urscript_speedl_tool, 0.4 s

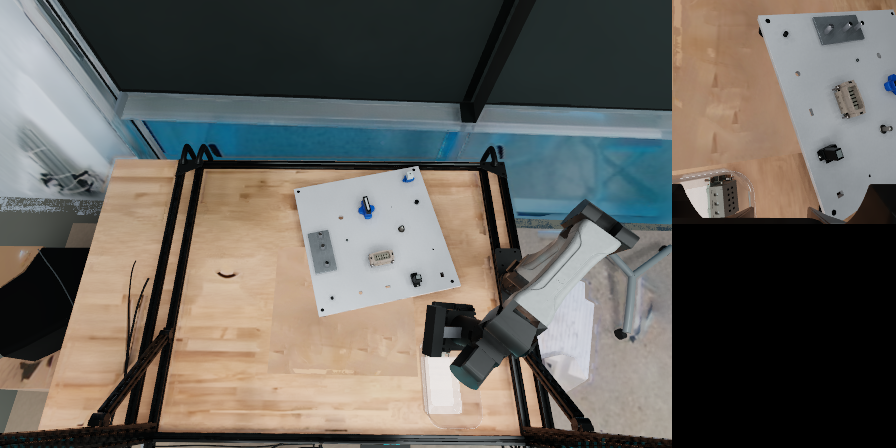R 243 901 178, -47 80 36, 12 -34 93, 46. Camera 1047, 0 91 42, 100 0 0

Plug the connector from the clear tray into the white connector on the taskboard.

speedl(in_tool([-0.065, -0.101, 0.002, 0.14, 0.02, -0.05]), a=5)
rq_move(97)
